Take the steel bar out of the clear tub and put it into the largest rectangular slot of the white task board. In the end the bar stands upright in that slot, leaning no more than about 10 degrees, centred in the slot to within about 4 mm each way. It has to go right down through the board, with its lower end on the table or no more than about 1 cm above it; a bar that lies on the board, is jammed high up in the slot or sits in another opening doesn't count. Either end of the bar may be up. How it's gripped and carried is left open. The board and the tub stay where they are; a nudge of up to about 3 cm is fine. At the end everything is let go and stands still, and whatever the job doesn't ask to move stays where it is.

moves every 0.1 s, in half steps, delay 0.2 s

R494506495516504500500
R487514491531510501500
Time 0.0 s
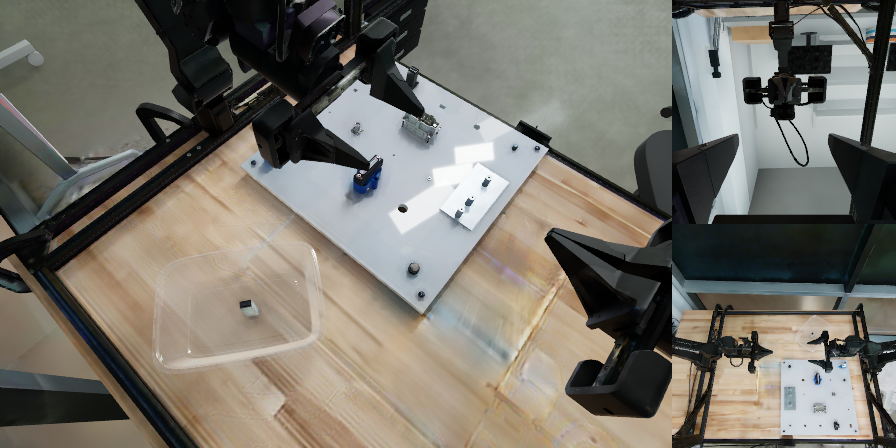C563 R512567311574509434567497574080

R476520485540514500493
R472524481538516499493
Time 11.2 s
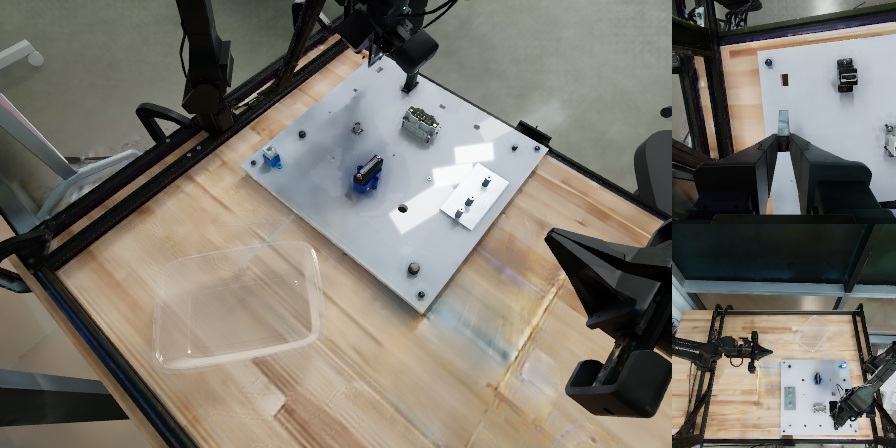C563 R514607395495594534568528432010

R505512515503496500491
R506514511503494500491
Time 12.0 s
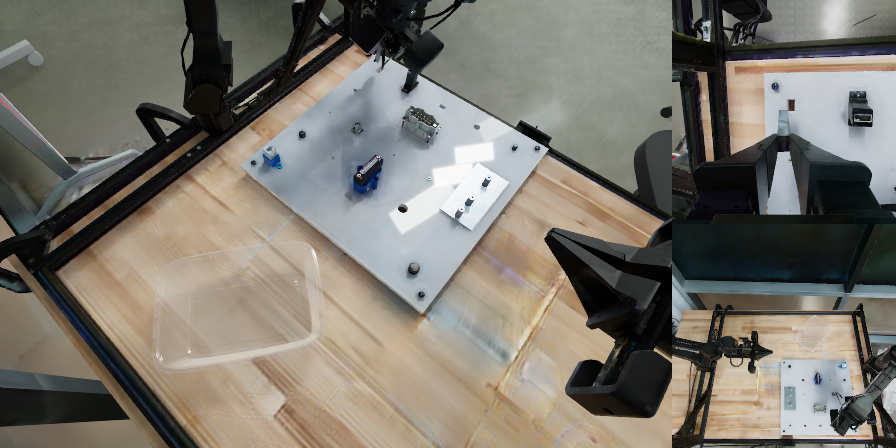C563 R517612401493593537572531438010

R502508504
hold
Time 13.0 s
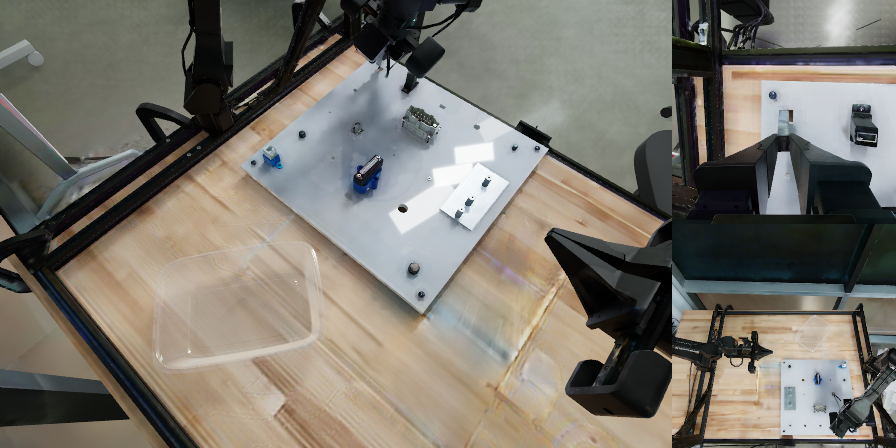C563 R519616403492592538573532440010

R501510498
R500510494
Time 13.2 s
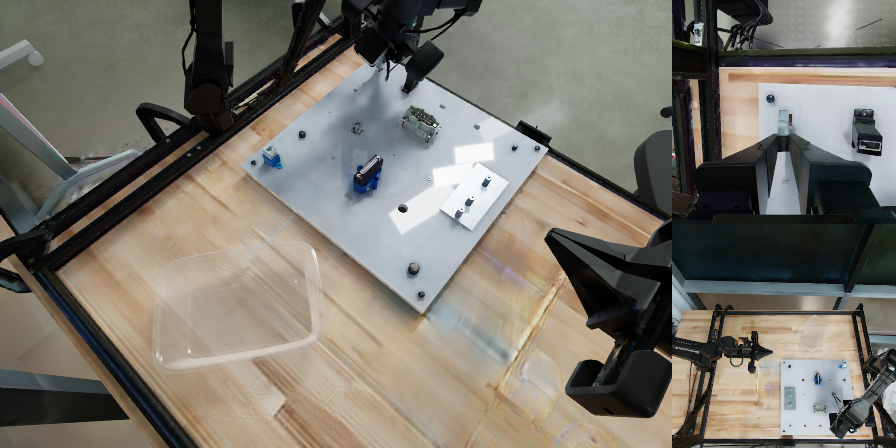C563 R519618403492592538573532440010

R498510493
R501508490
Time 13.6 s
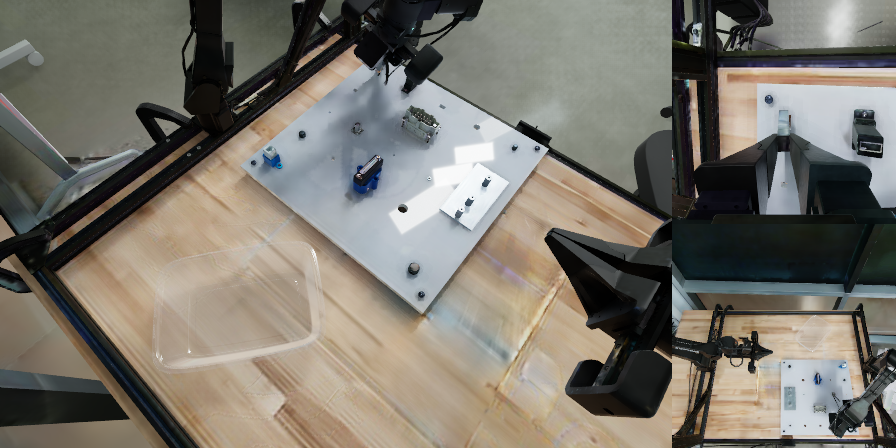C563 R519619403492591540573532440010

R498506496489500498491
R496504502479500497491
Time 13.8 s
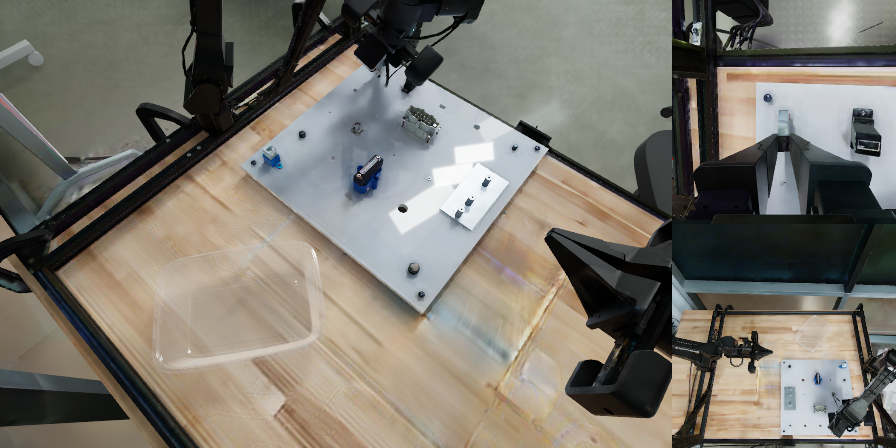C563 R519619403492591540574532441010

R496504505471502496491
R498504506467502495491
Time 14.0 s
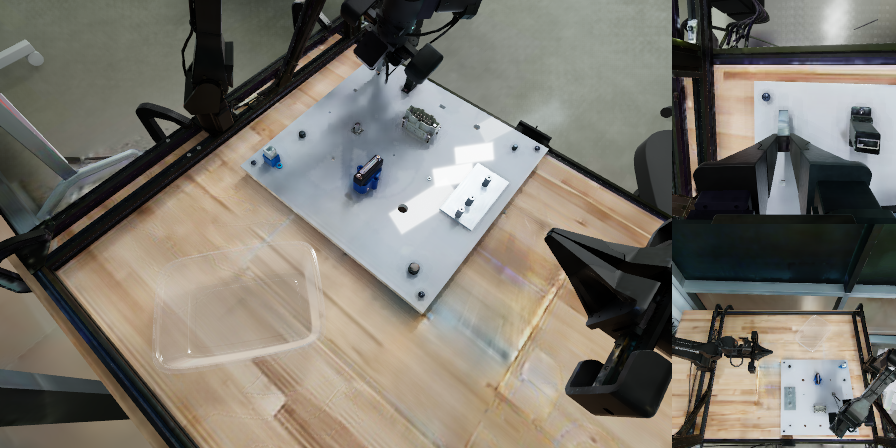C563 R519619403493593536574529439010

R496504505470500495491
R496504502479500497491
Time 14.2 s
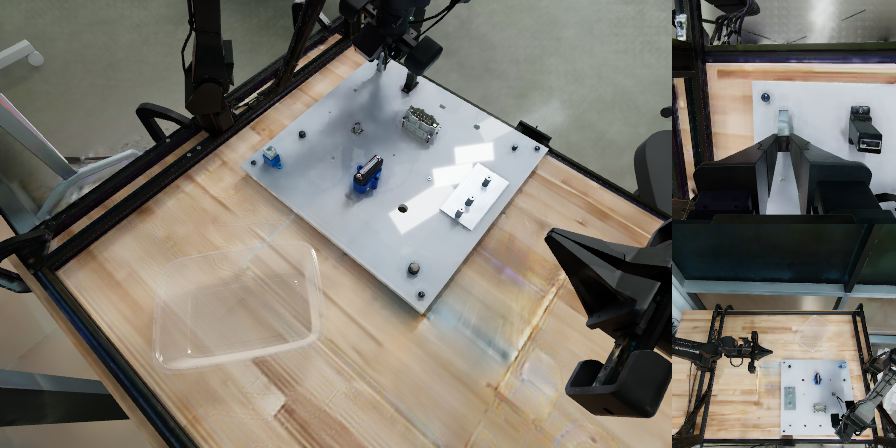C563 R519619403496596526574521436010

R497504503483502498491
R497504503482502500491
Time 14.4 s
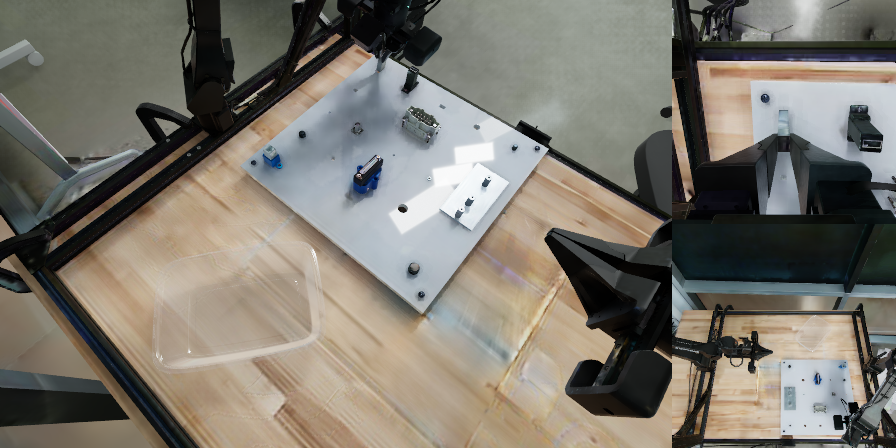C563 R518619404498598517575513435010

R499506504480502499491
R497506503483500498491
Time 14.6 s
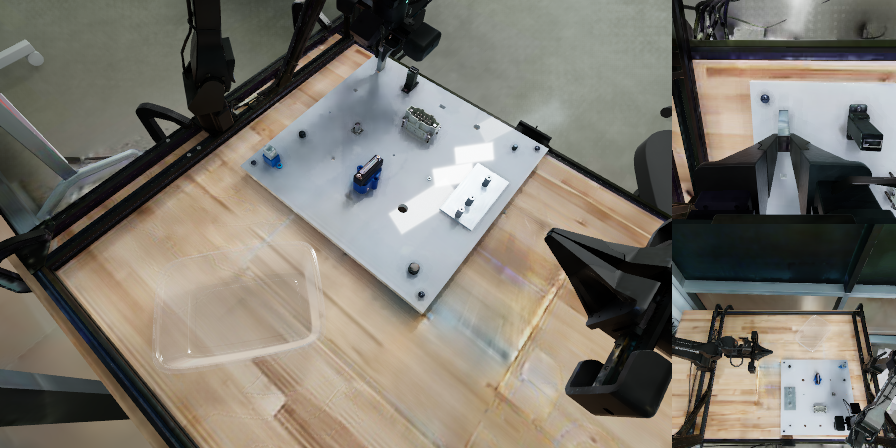C563 R518619404499599512575509434010

R497506500492500501491
R498504499
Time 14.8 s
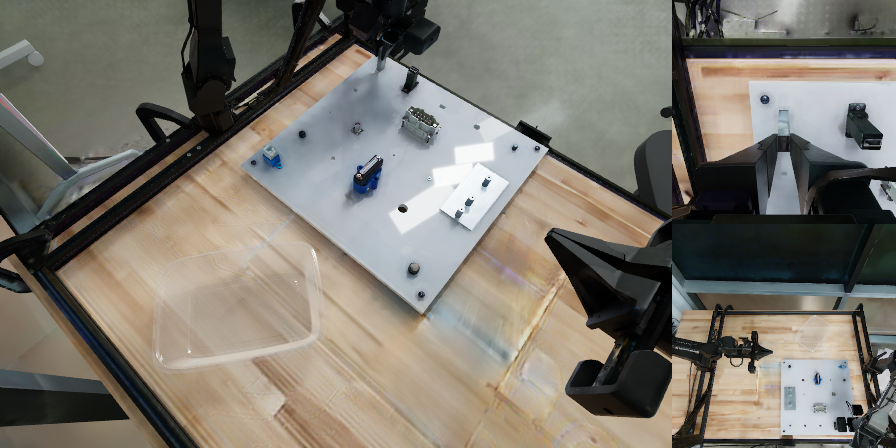C563 R518619405500600505575504434010

R498502499
R498500499
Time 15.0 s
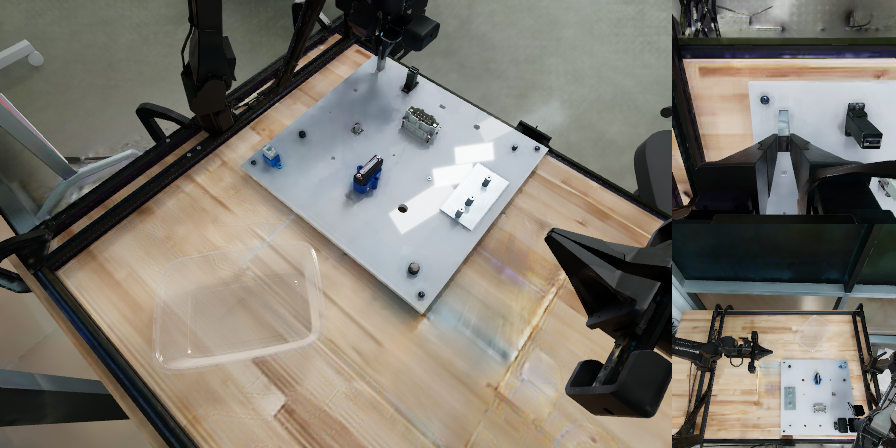C563 R518619405500600503575502434010

R500500500500500500491
R500500500
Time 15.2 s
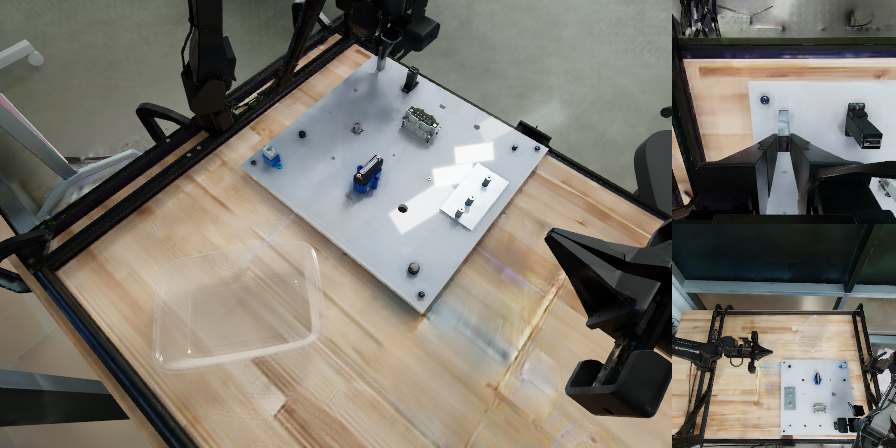C563 R518619405500600503575502434010

hold
hold
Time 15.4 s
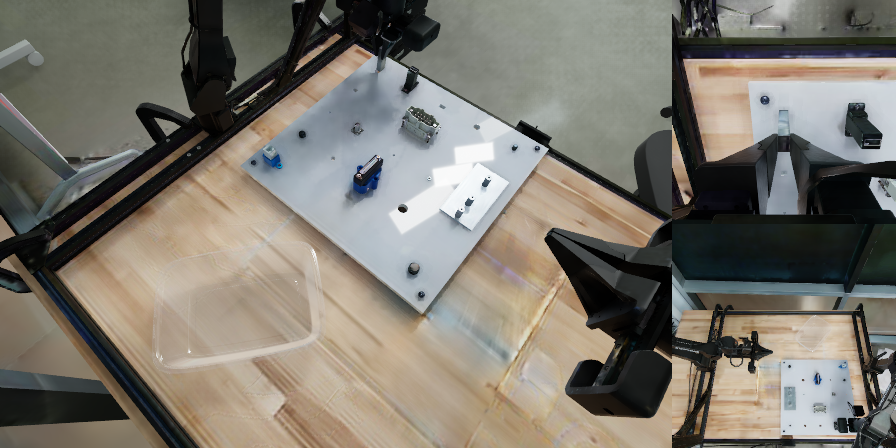C563 R518618405500600503575502434010

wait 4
R501500496510500504491
R499500492519500506491
R498504487524500505491
R499506486524500505491
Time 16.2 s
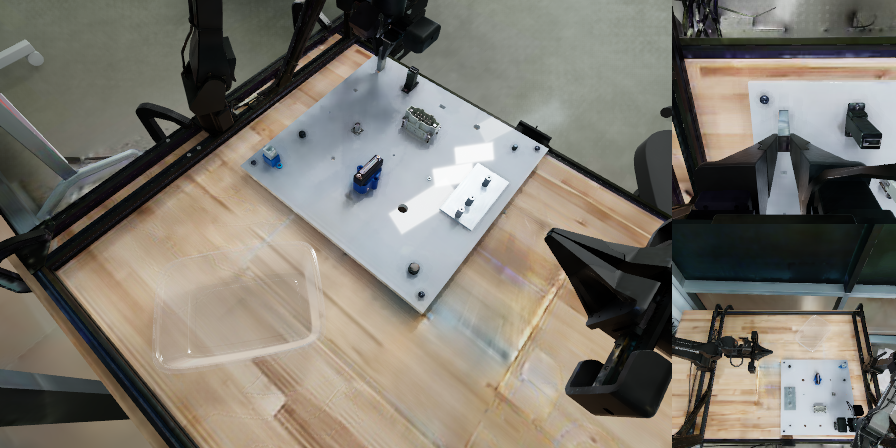C563 R518619404498600507574506434010

R499510489516498503491
R497508492
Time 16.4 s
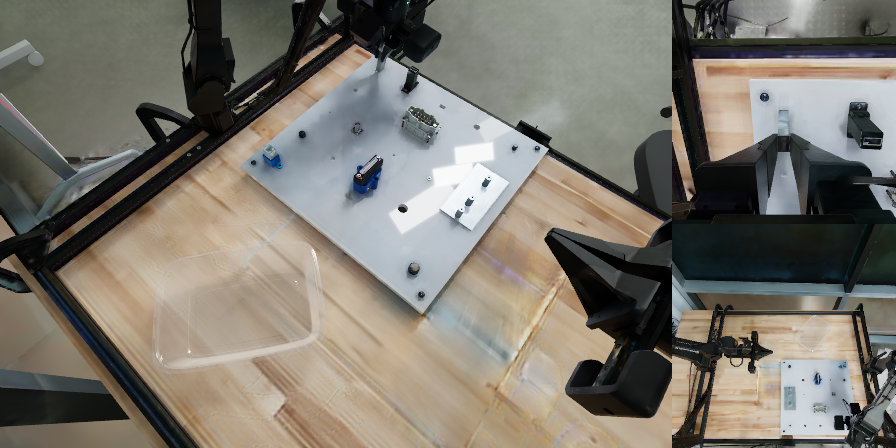C563 R518619404497599516574513434010

R498506496496500499491
R500502497490502499491
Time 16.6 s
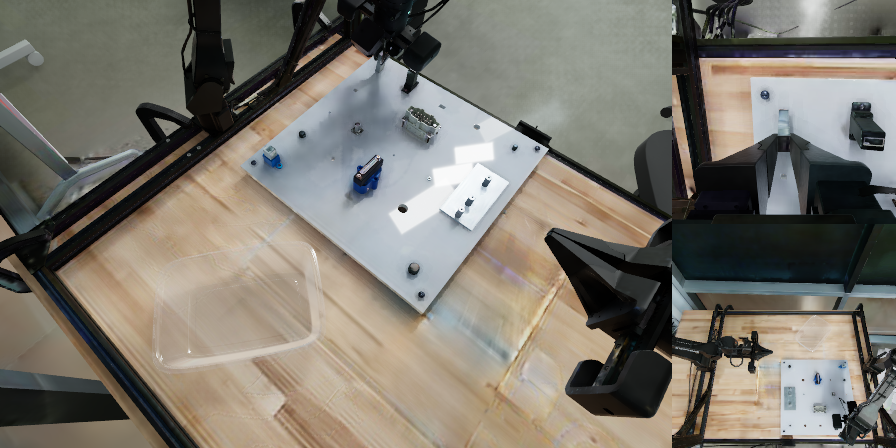C563 R518620403495597522575518436010

R499504502484502497491
R499506504480502496491
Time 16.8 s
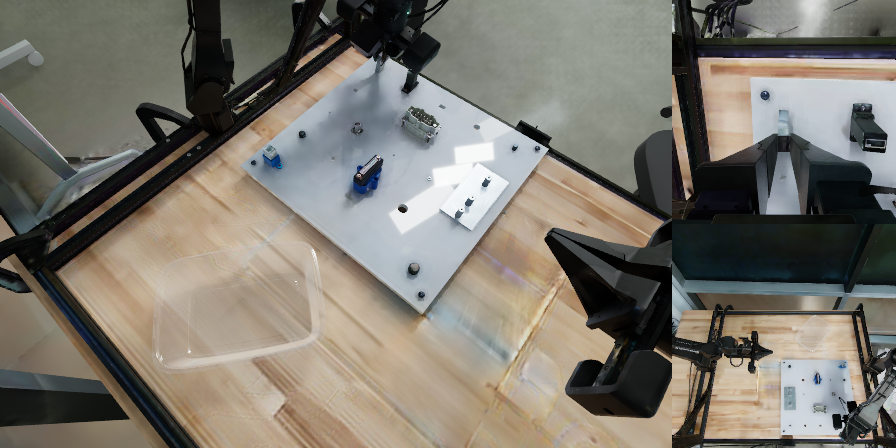C563 R518620403496598521575517436010

R500508506480500496491
R500510506481500497491
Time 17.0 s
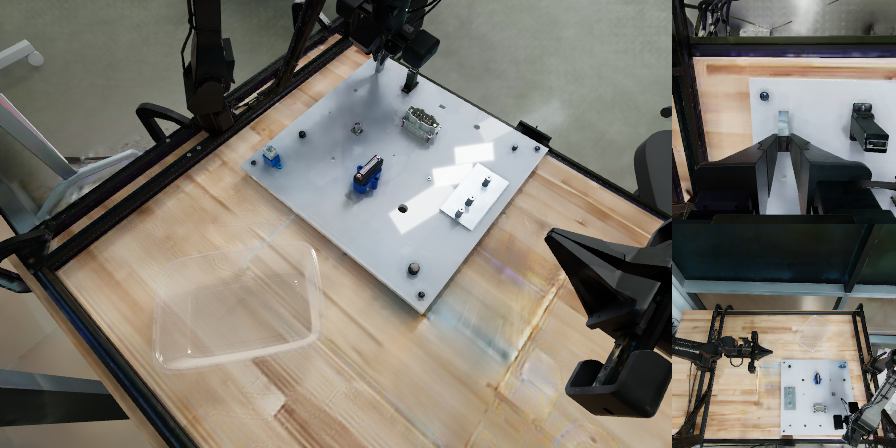C563 R518620403497599515575512435010

R502512504484500497491
R502510501491502498491
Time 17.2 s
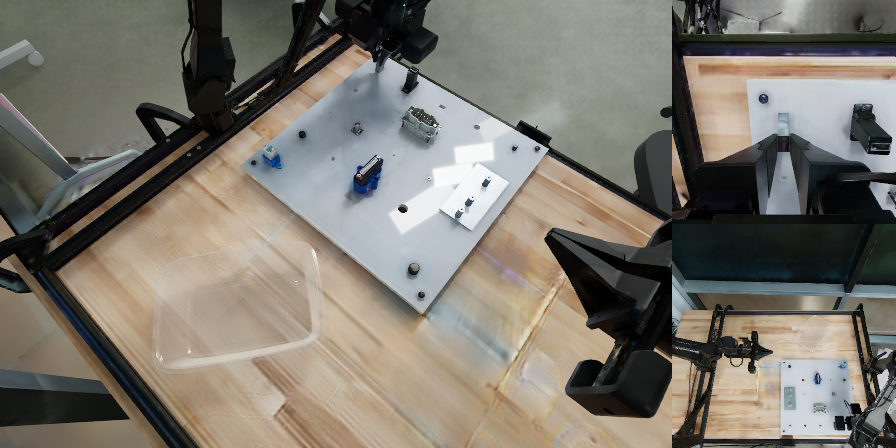C563 R518621404498600508575506434010

R502514501
R500510500
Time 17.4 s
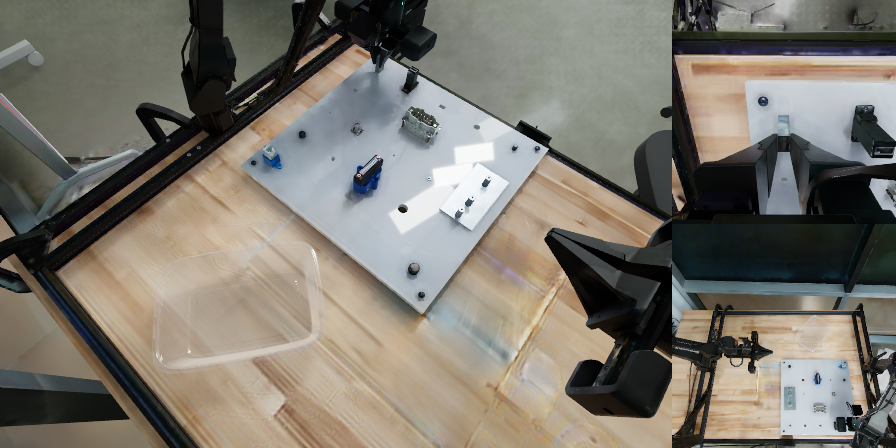C563 R518623404499600503575503434010

R500508500
R501506498
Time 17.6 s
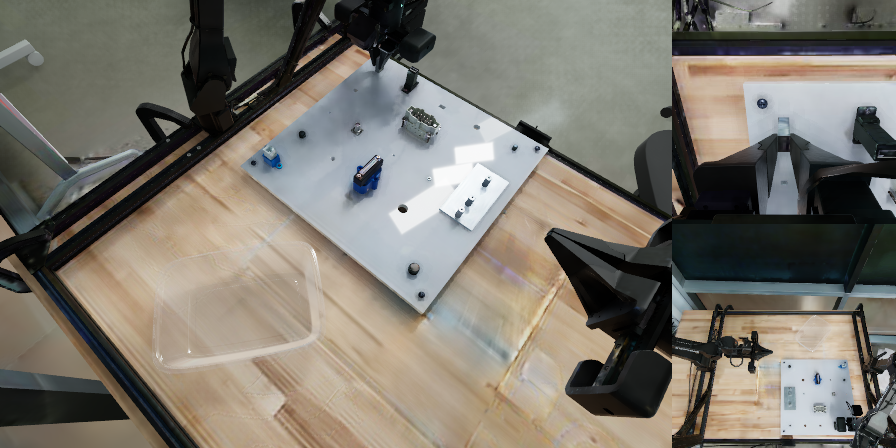C563 R518624404499600502575502434010

R498508499
R500500500
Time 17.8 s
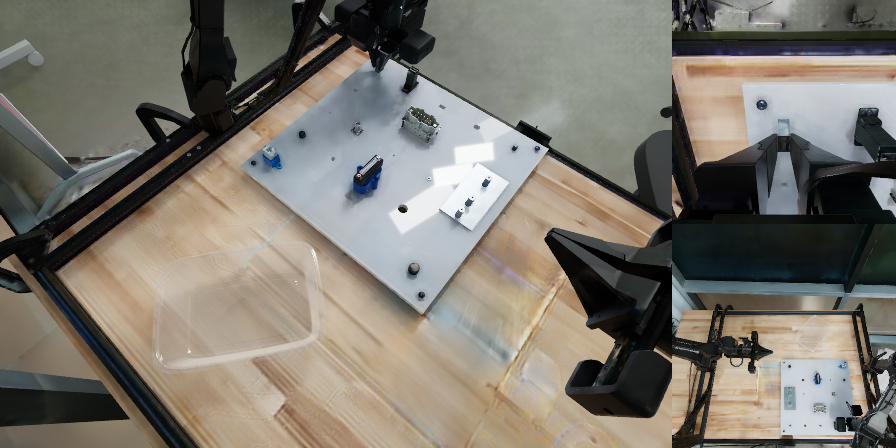C563 R518625404499600502575502434010

R500500500
hold
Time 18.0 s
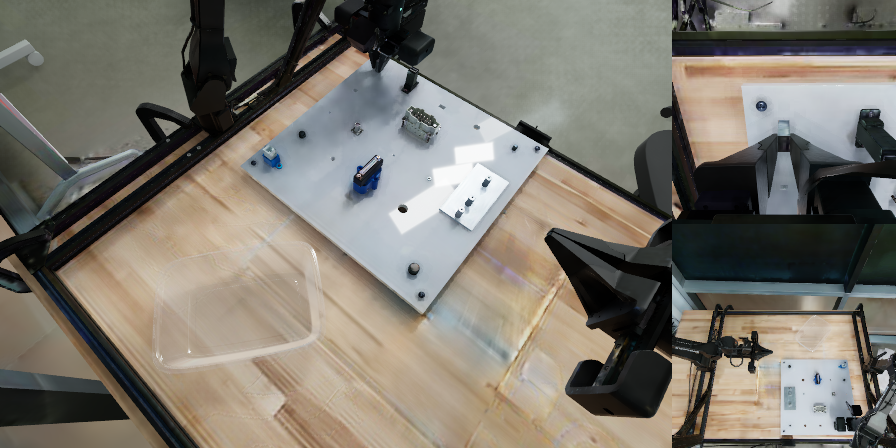C563 R518625404499600502575502434010

hold
hold
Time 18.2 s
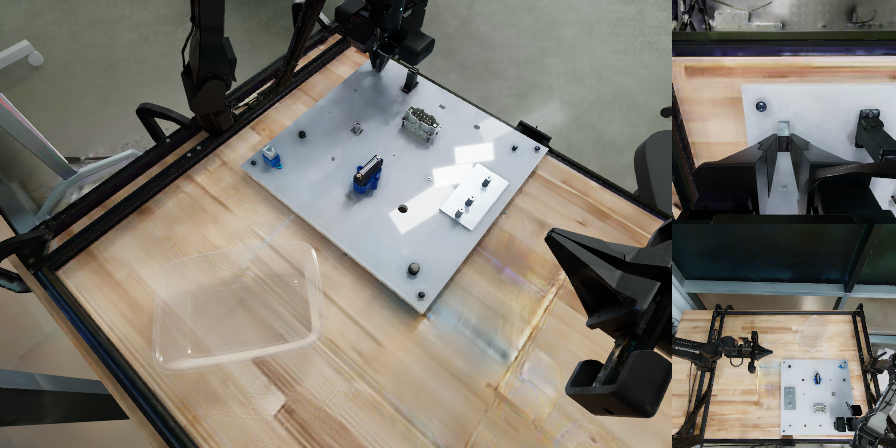C563 R518625404499600502575502434010

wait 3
R500504500
R500508500
R500506500500500500523
R500502500500500500523
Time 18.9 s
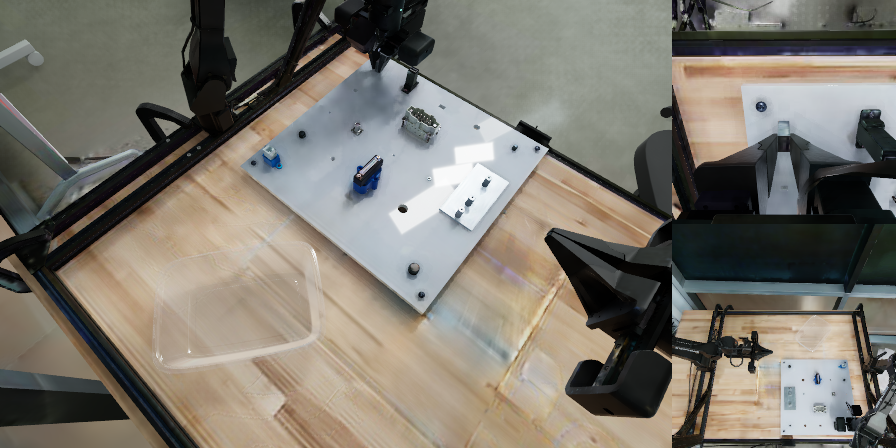C563 R518626404499600502575502434010

R500500500500500500518
hold
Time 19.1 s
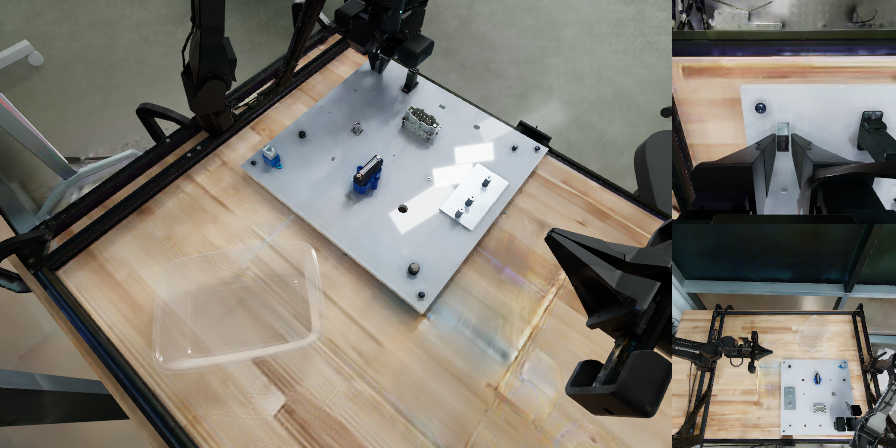C563 R517626404499600502575502434021

hold
hold
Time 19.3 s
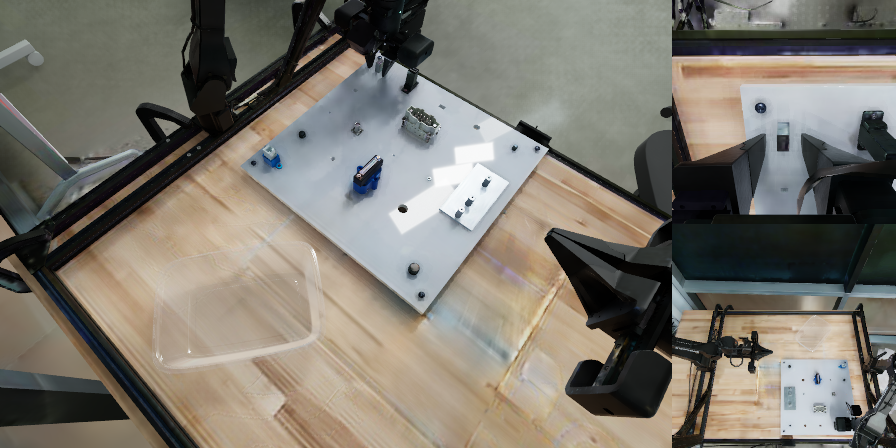C563 R517626404499600502575502434031

hold
R500478500
R500456500
R504426493
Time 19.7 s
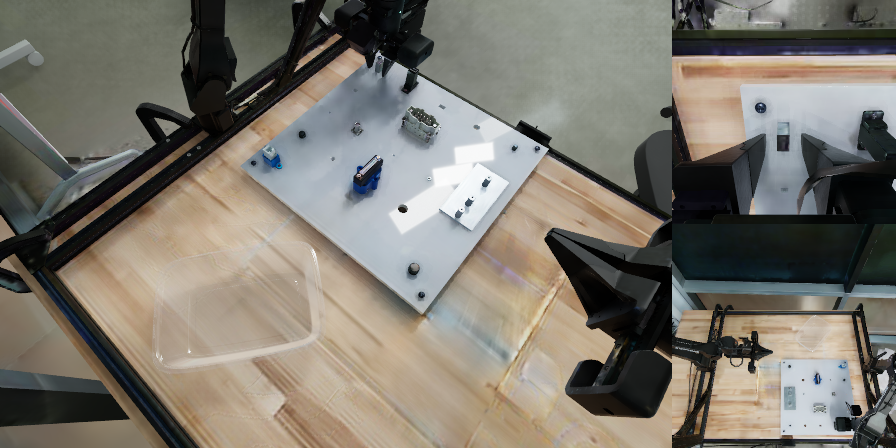C563 R518626404499600502575502434031

R505410486
R506416478
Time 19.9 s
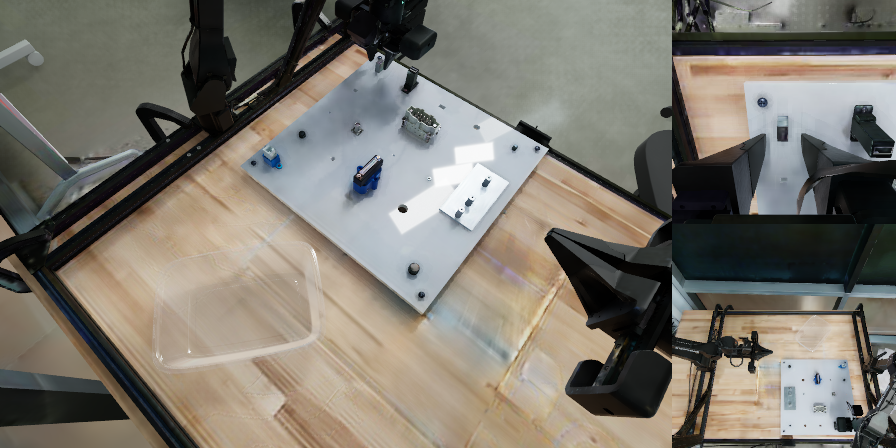C563 R518621404499600502575502433031

R505430476
R505462486
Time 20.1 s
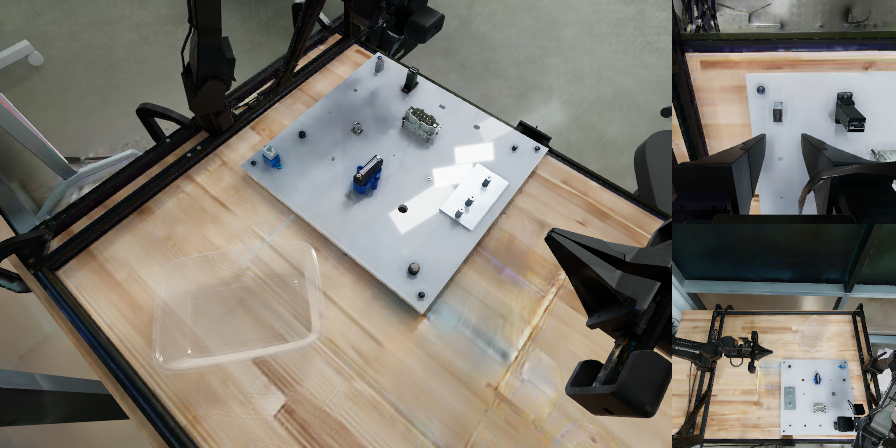C563 R518612402499600502574502433031

R501486496
hold
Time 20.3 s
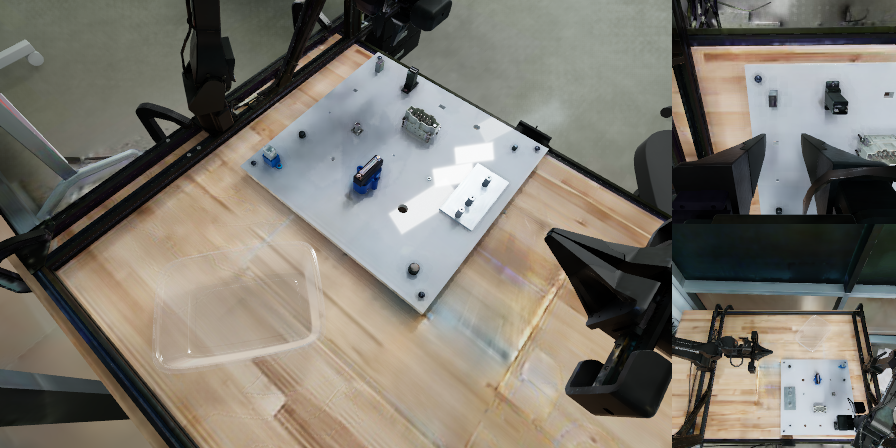C563 R519606400499600502574502433031

hold
hold
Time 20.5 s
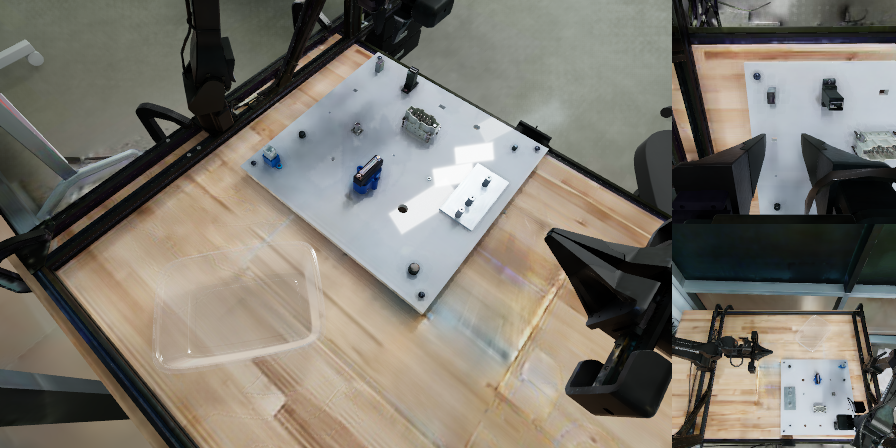C563 R519605400499600502575502433031

hold
hold
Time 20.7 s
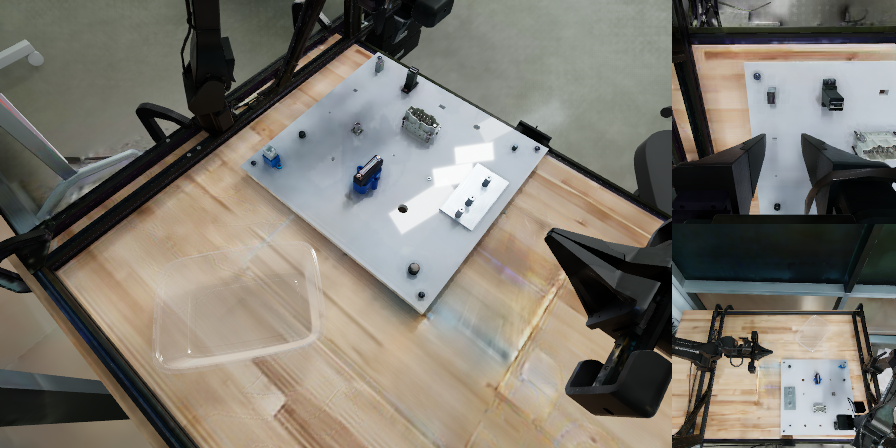C563 R519605400499600502575502433031

hold
hold
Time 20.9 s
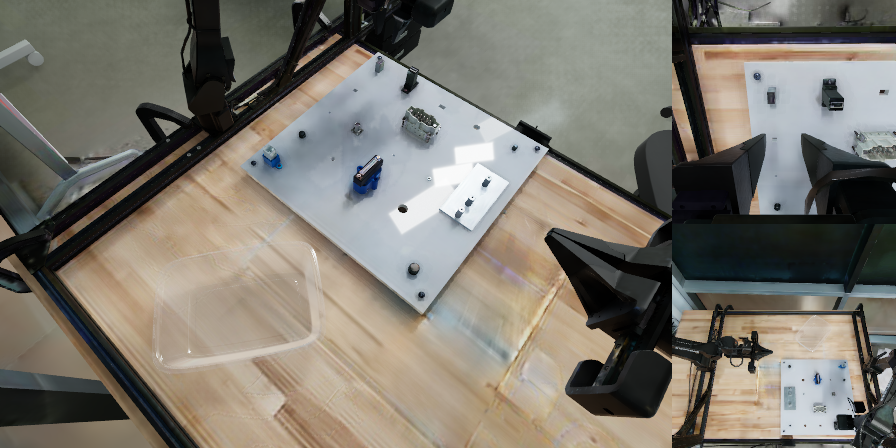C563 R519605400499600502575502433031

hold
hold
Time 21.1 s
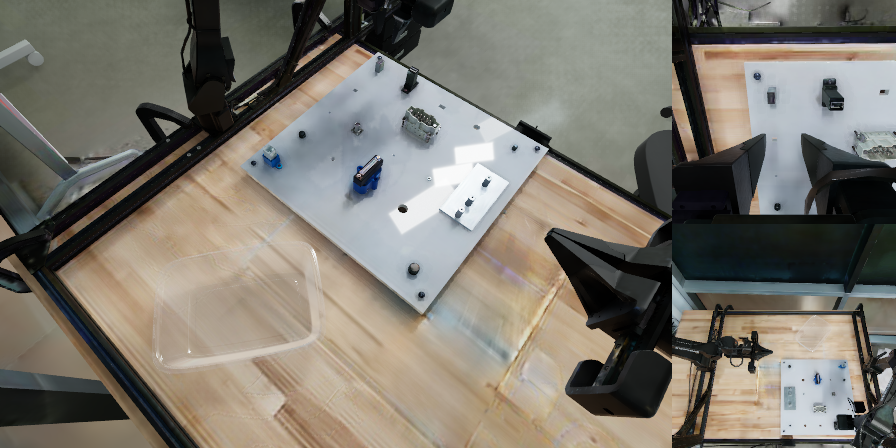C563 R519605400499600502575502433031

hold
hold
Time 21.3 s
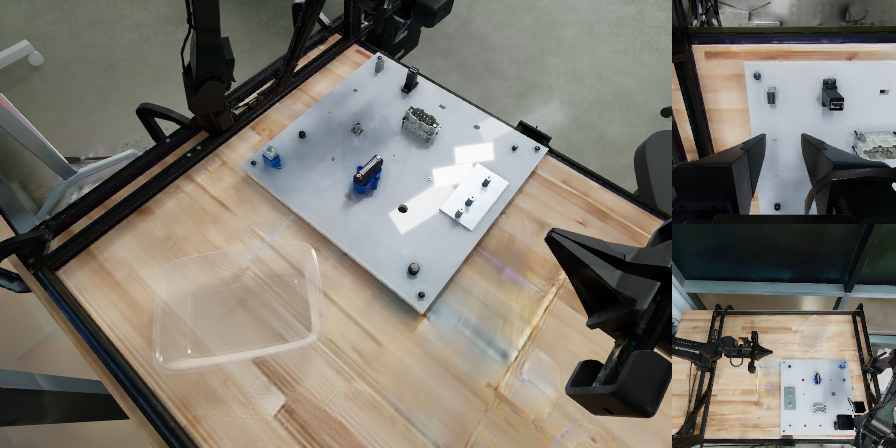C563 R519605400499600502575502433031

hold
hold
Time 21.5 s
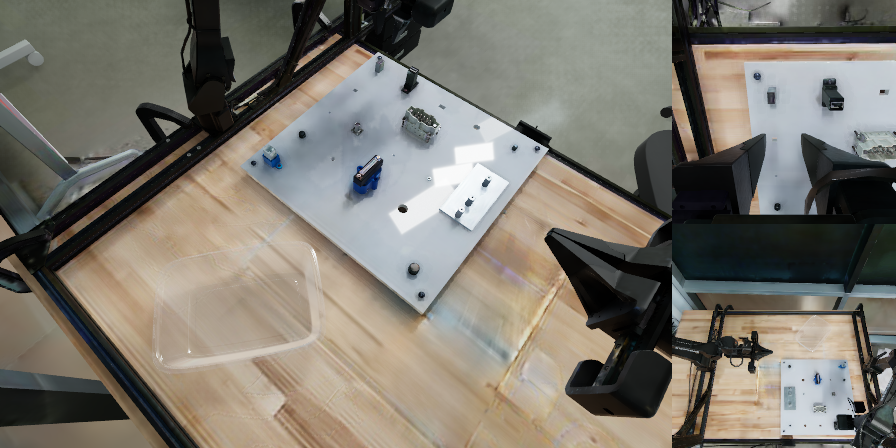C563 R519605400499600502575502433031

done
